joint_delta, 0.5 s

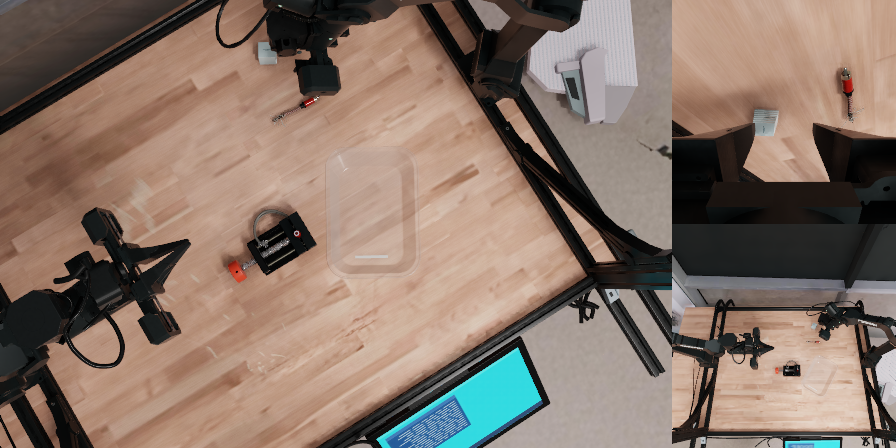R joints -42 87 49 -28 -9 -17, 261 -201 62, 40 -15 -91, 40 92 2, 53. Camera 400 152 1180, -4 -7 -100, -86 52 0

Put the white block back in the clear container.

R476455427603496522504
